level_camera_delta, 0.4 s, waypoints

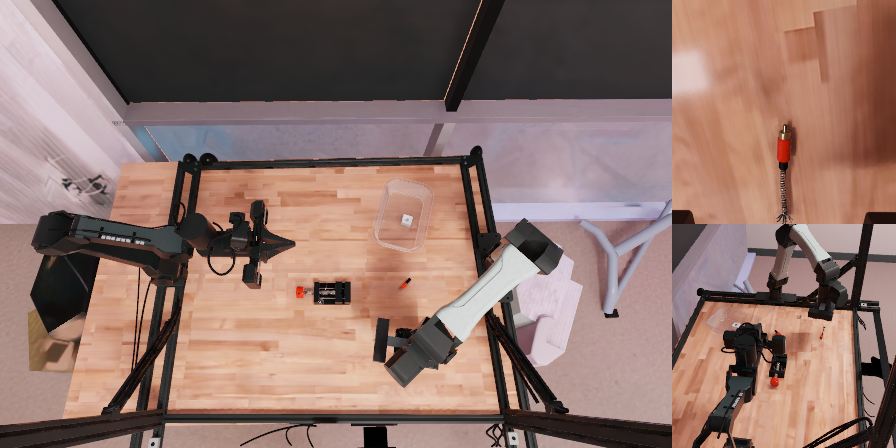R 230 978 81, 0 100 0, 15 0 99, 24. Camera 1067, 0 92 39, 100 0 0

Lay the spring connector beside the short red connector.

R476556502500497501501
